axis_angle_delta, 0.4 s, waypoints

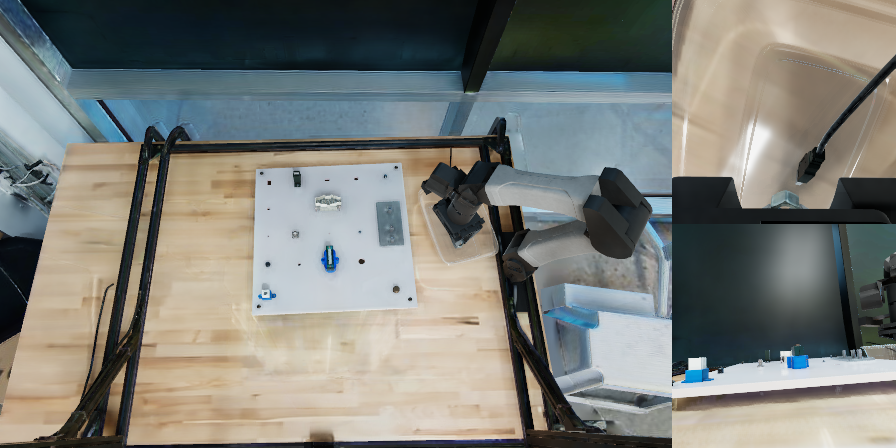R 127 -67 26, 2 -1 -100, -89 -46 -1, 21. Camera 423 319 1069, 0 -39 -92, -100 1 -1

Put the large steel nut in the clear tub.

position: -0.8 0.5 -0.8; rotation: 0.39 0.71 -0.58 1.7; gripper: 0.0
